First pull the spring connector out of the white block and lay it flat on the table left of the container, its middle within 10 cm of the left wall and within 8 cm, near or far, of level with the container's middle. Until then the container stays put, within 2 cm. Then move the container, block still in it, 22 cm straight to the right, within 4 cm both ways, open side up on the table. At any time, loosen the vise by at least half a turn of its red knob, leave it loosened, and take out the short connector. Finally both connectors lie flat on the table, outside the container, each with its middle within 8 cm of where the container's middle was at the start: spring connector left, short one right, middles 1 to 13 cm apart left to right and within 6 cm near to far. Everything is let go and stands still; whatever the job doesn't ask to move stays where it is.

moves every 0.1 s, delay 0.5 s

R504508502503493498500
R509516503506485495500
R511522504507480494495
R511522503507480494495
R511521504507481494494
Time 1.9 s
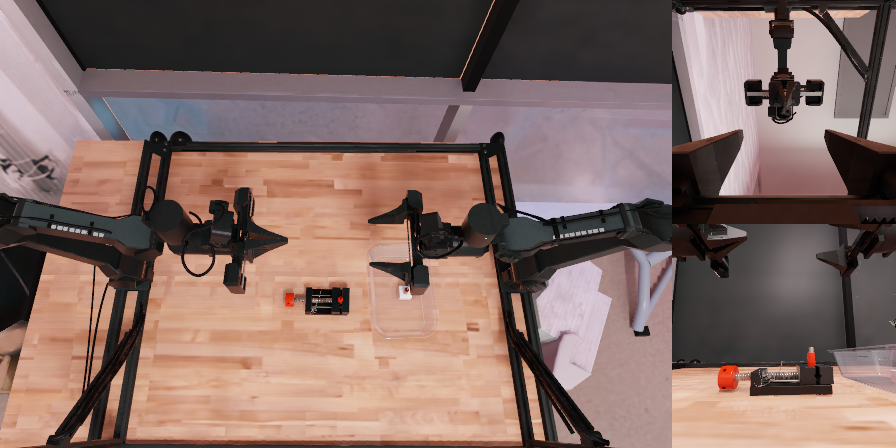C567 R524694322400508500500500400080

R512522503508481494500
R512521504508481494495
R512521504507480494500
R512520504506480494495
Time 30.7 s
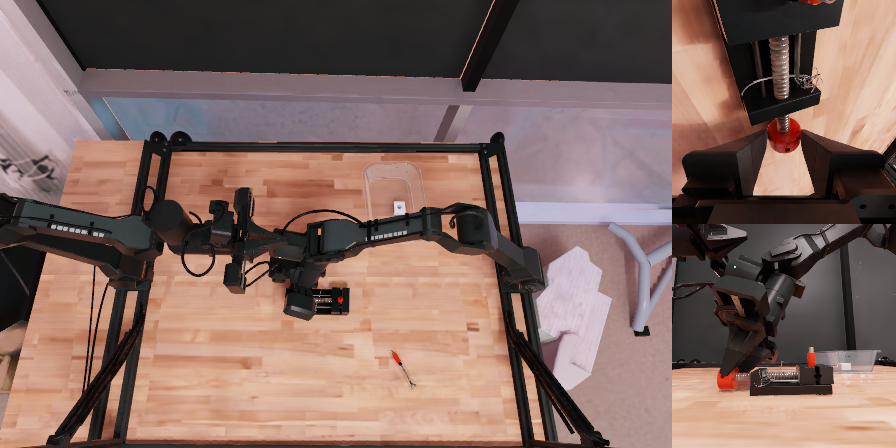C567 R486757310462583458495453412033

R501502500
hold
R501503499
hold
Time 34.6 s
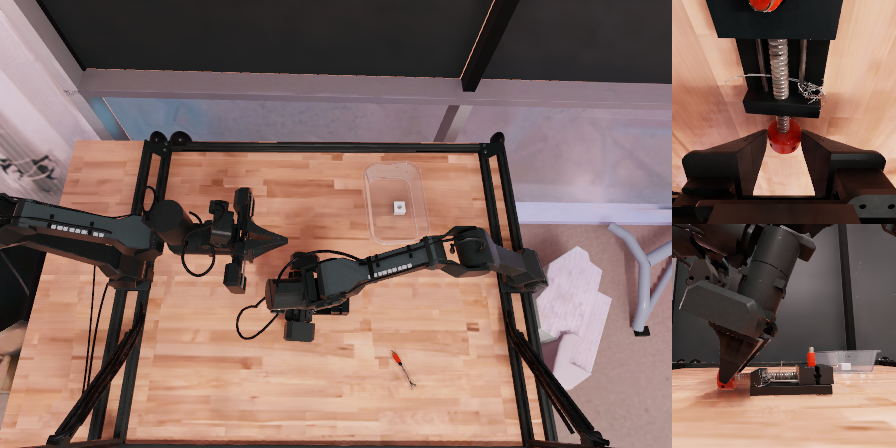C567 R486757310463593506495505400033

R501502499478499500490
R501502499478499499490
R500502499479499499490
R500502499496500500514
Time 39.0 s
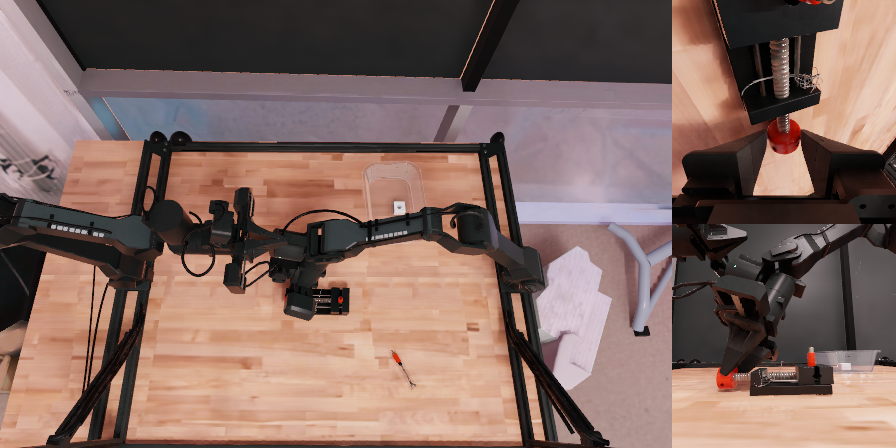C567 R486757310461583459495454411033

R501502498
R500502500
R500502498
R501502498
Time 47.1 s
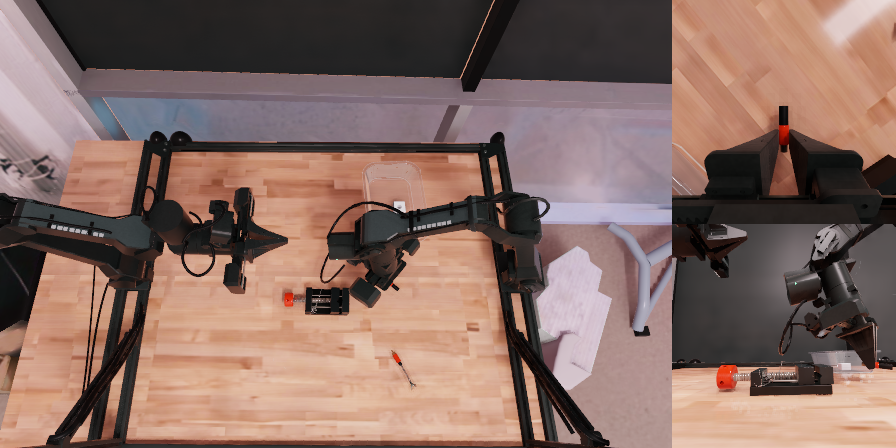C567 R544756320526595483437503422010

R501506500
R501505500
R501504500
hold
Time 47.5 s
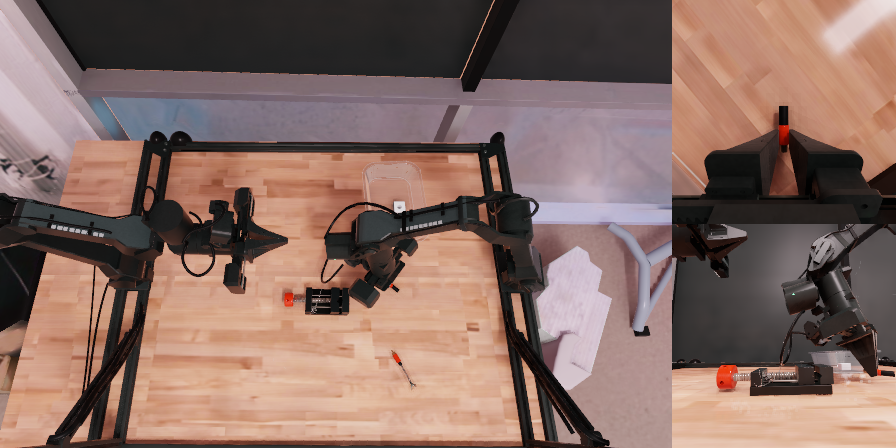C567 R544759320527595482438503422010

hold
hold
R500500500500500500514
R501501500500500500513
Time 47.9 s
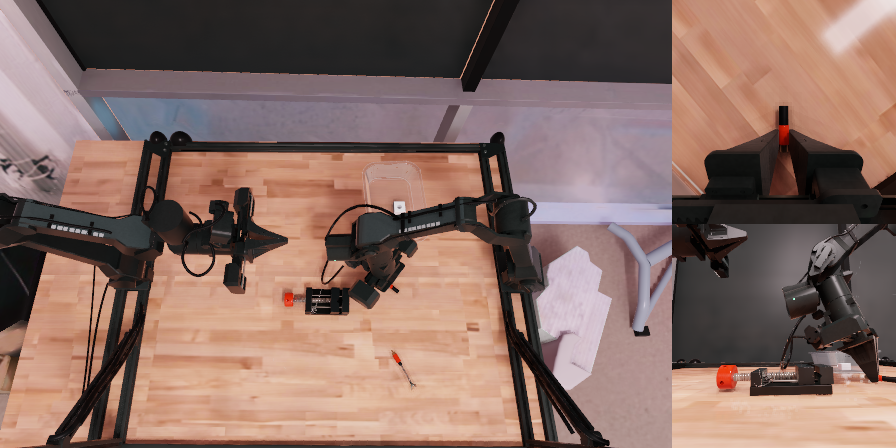C567 R544761320527595482438502422010

R500501500500500500510
hold
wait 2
R501488498501501500508
R501476496501502501508
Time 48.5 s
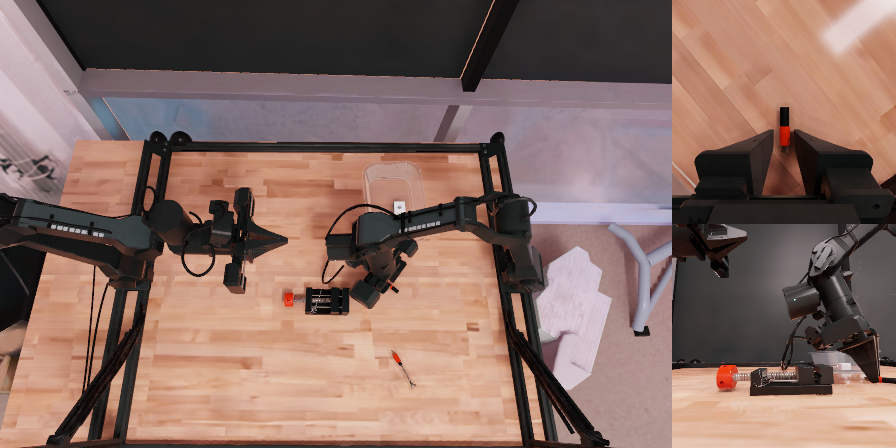C567 R544761320527595482437503422020

R501471481504506504518
R503473467506510506514
R504484460506511506519
R503494463505509506512
R503498467505507505507
R503498468505508505511
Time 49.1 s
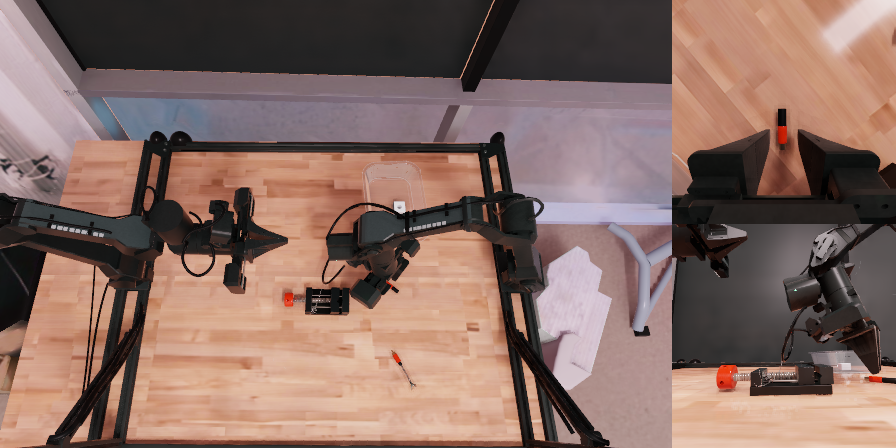C567 R545754317525595483435503424032

R503498466505508505511
R503498468504508504507
R502499470504507505512
R501501474504507505511
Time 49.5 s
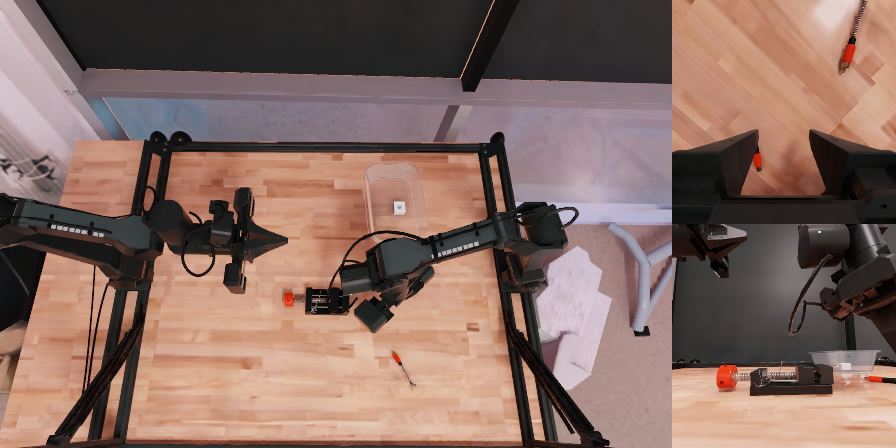C567 R546750302515598489426503433050

R501502478503506504507
R502501482502505502500
R501500487502504502500
R499503492502503502500
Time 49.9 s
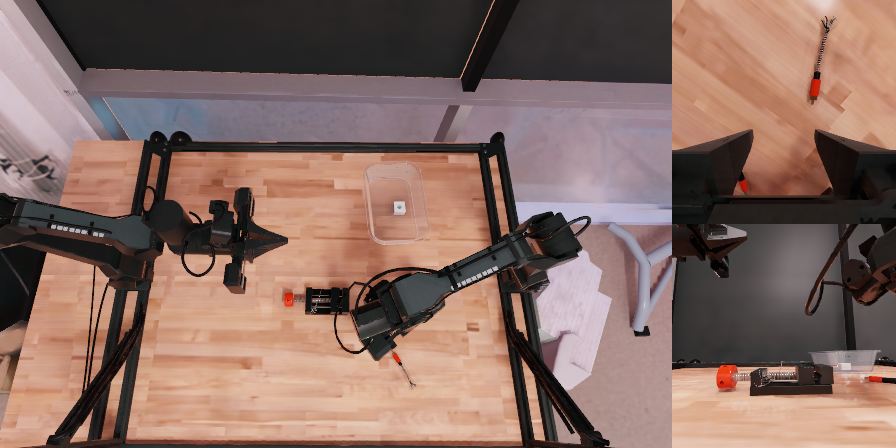C567 R547750289509599494419504441064

R500506496502503502500
R499506497501503502500
R500506497
R500505498501502501500
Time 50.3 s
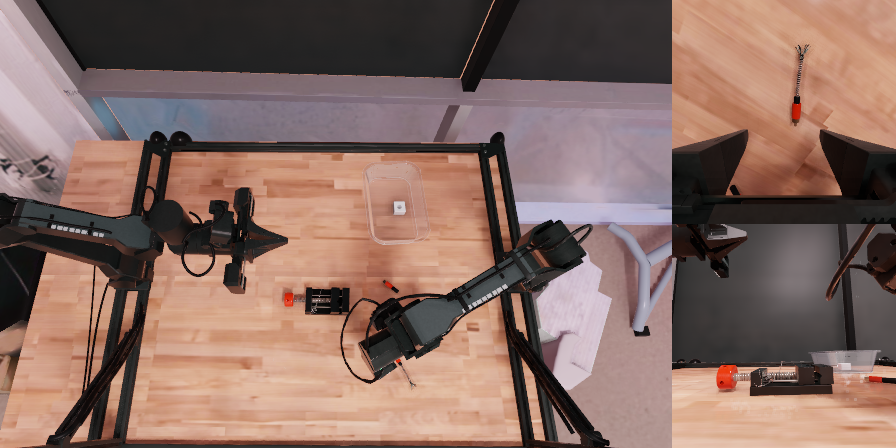C567 R548751281504600498415502447071

R500505499
R499505498501502501500
R500504498
hold
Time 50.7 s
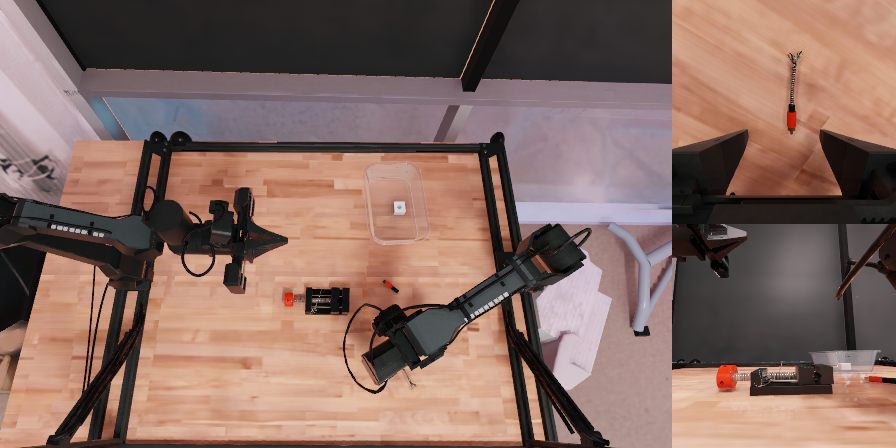C567 R548753280502600500413501450071

hold
hold
hold
R499508501501500501500
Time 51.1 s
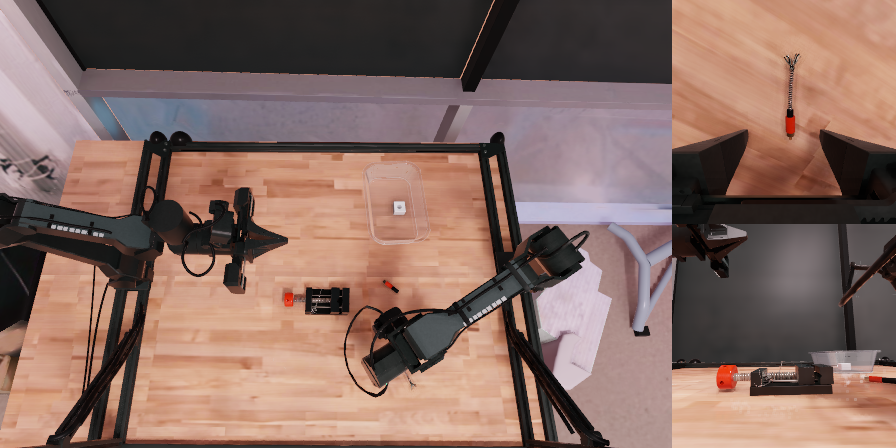C567 R548755279501600501412501452071

R499515501
R500512501
R500508501
R499507501
R500505501500501500460
R500502500500501500460
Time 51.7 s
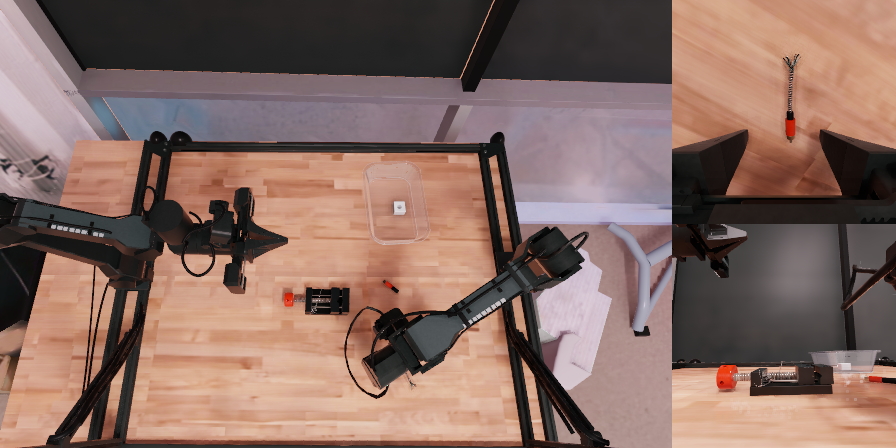C567 R548758279500600502412501452071

R501501500500500500460
R500500500500500500461
R501500500500500499473
R500500501500500500489
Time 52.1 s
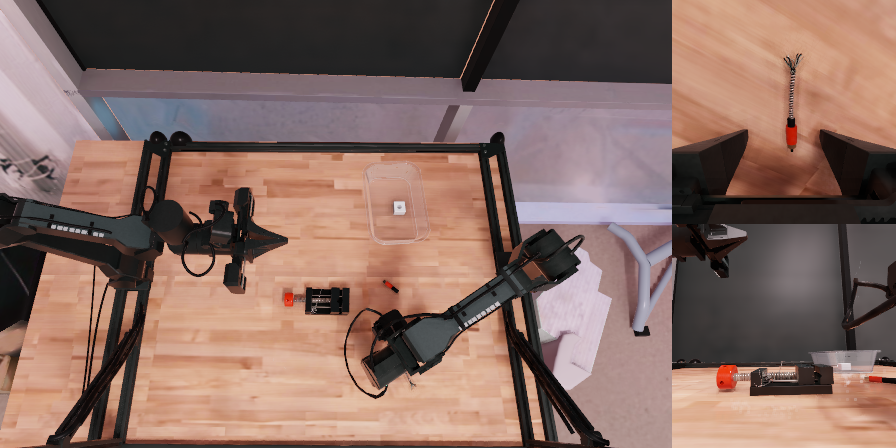C567 R548761279499600502412500452059

R499500500500500500491
R500501500500500500491
R500500500500500500491
R500493500
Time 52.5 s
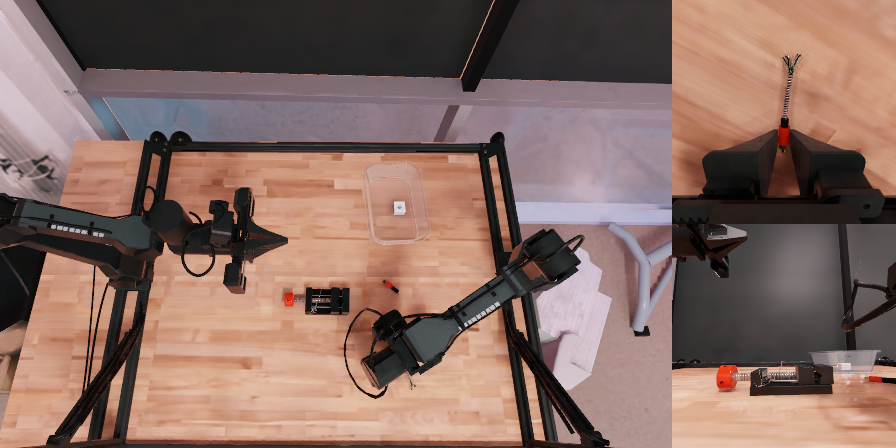C567 R548761279499600502412500452011

R501487501
R499484500
R499485500
R500491499
R500497499
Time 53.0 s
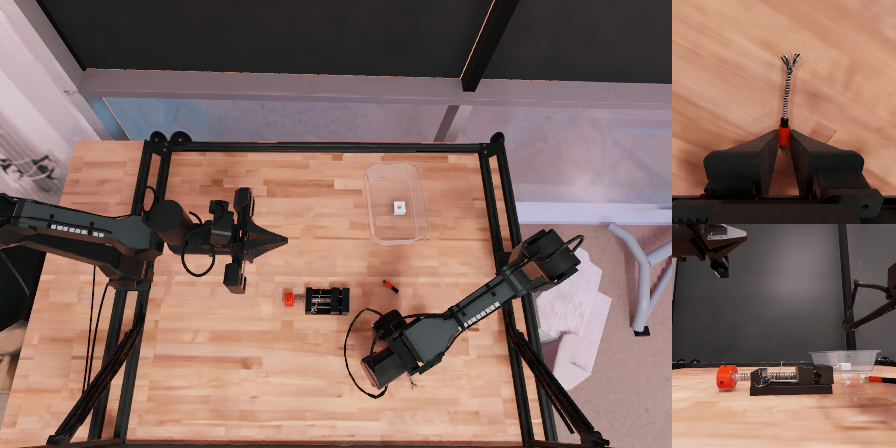C567 R548761279499600502412500452010

hold
hold
hold
R498500515500495500491
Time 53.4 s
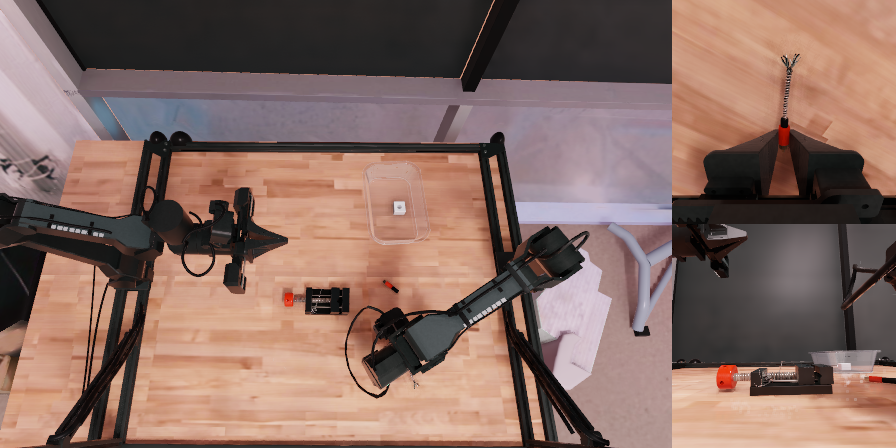C567 R548755279500600502412501452010

R497500530500489500491
R497500537500485499491
R497500537500485500491
R498500532500487500491
R498501533501487500491
R497501534501485500491
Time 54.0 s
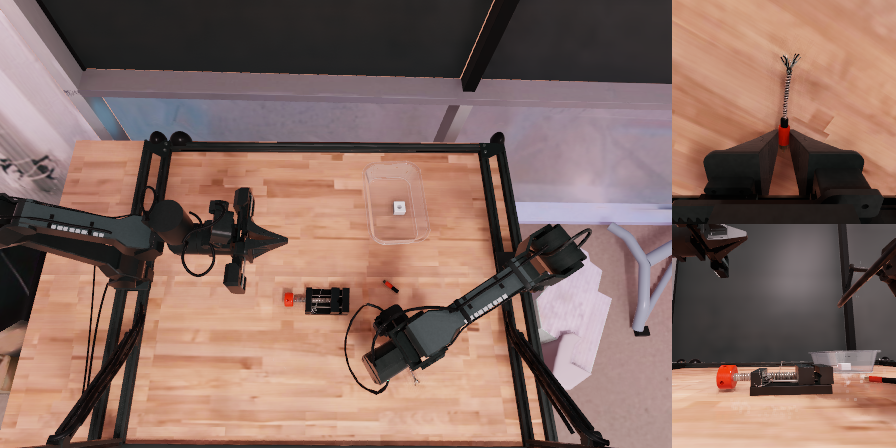C567 R547755285500600502416501446010

R498502530500487500491
R499510518500493500491
R499517508500497500491
R499515503
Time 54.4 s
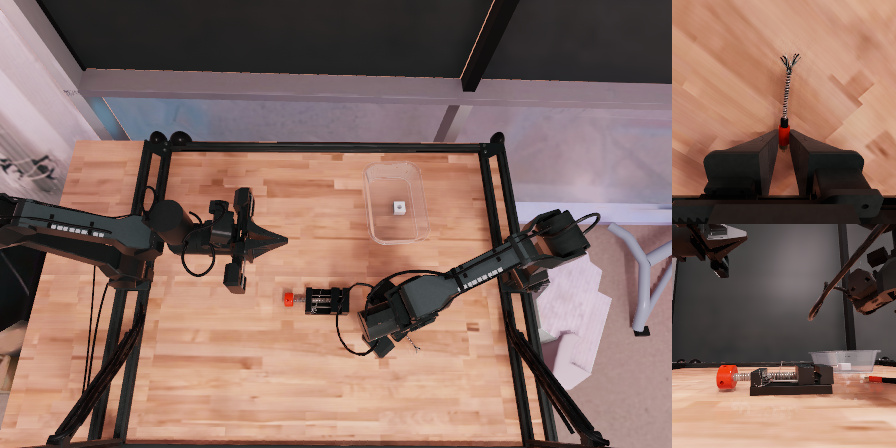C567 R547755298500600502428501431010

R500509501
R500504500500500499514
R501502500500500499512
R500500500500500500510
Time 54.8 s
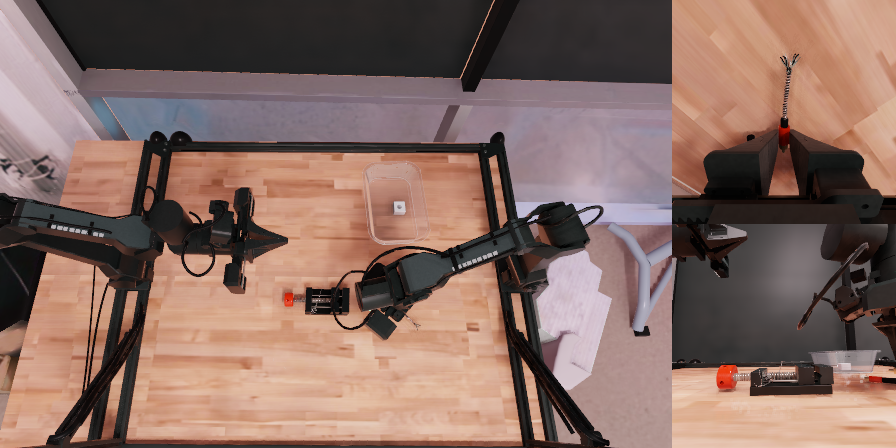C567 R546759307500600502436501423010

hold
hold
hold
R501488500500500500506
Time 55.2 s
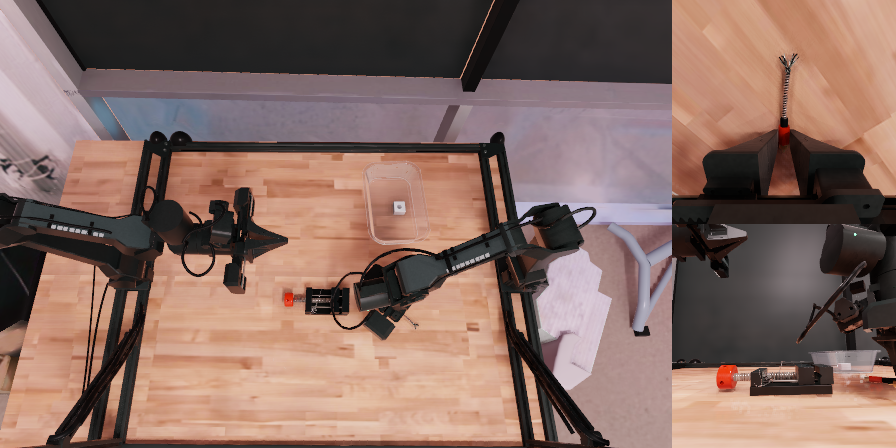C567 R546761308501600502437502422020

R500476500500500500506
R499461500500500500526
R500454500500501500523
R500459500500500501526
R501468500500500500514
R500484501500500500508
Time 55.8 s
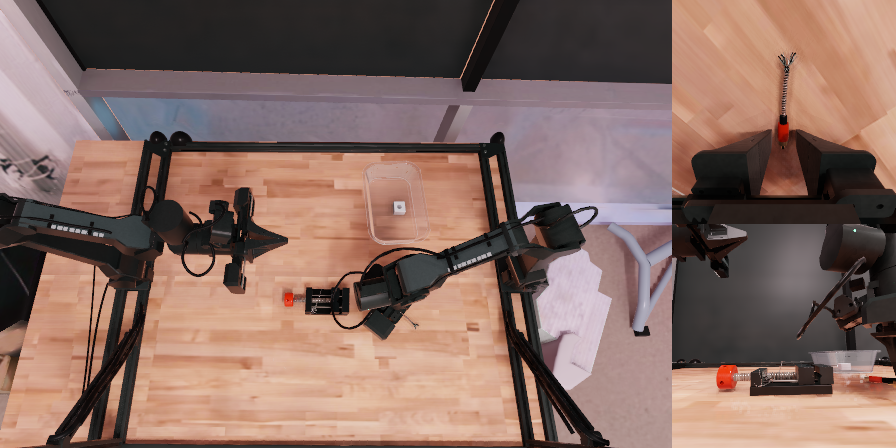C567 R546757308500600502437501422026

R500494500
hold
hold
hold
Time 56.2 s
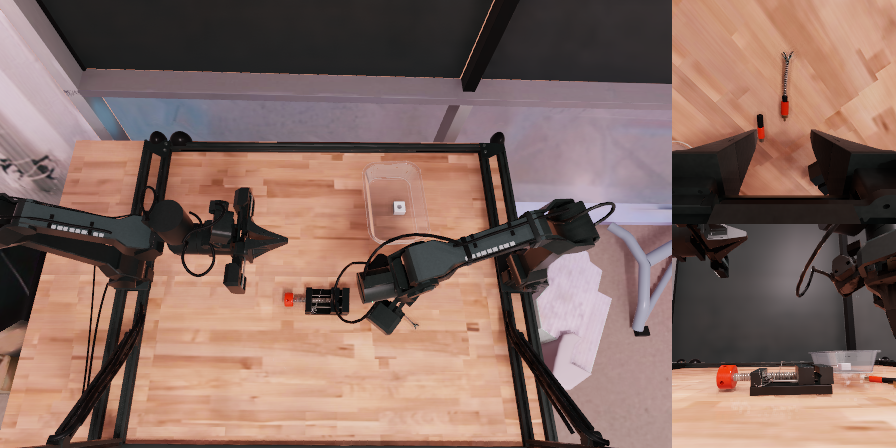C567 R546741307500600502437502422059

hold
hold
hold
hold
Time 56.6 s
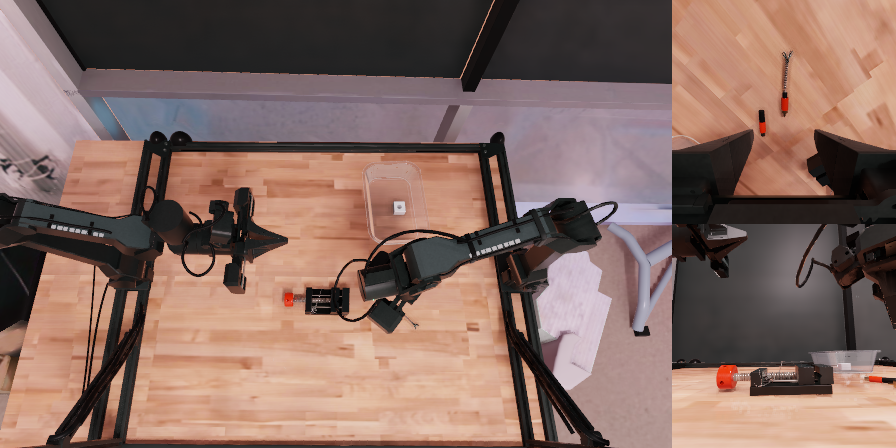C567 R546740307500600502437502422060

hold
hold
hold
hold
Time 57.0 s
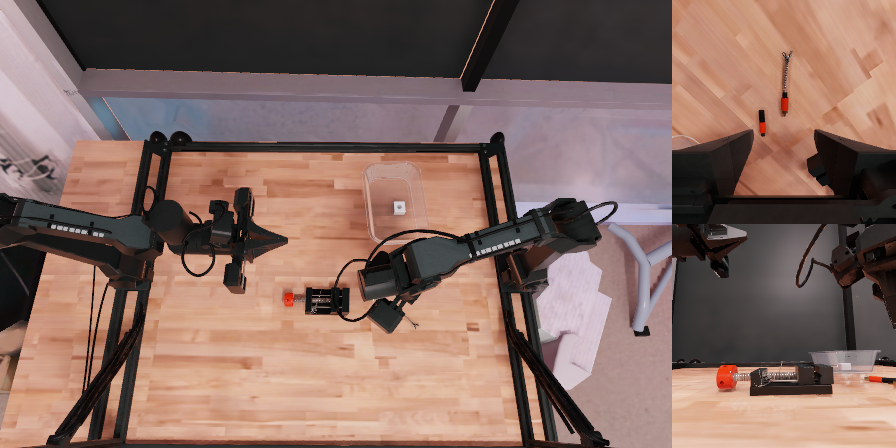C567 R546740307500600502437502422060

hold
hold
hold
hold
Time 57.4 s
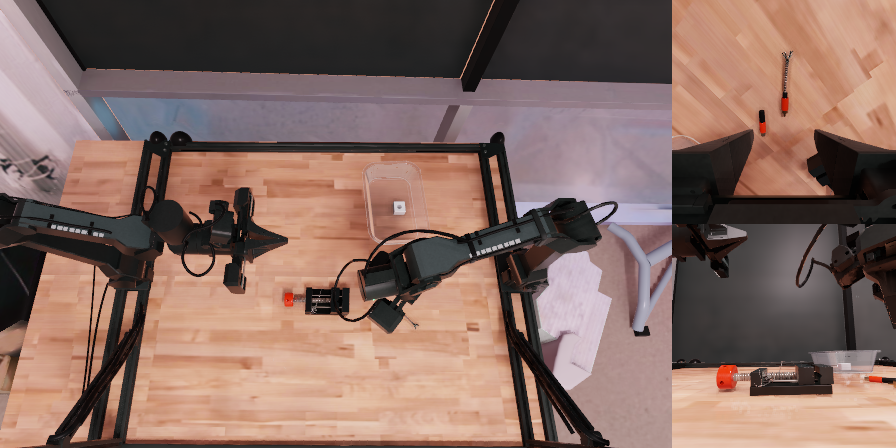C567 R546740307500600502437502422060

done
